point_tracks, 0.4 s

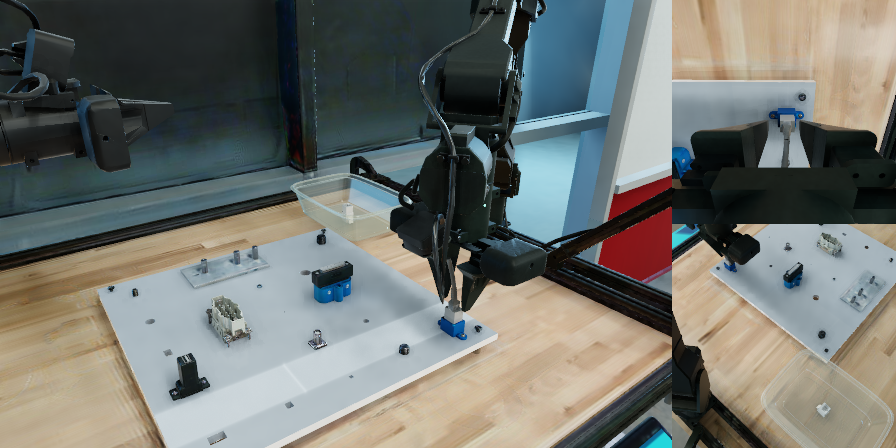R 143 84 608, 0 93 37, 56 31 -77, 32. Camera 396, 0 -92 -40
0: (465.4, 199.2, 0.563)
1: (440.5, 286.2, 0.628)
2: (473.1, 304.4, 0.588)

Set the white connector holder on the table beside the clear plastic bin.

0: (489.6, 173.9, 0.583)
1: (461.1, 260.7, 0.649)
2: (497.7, 278.0, 0.604)
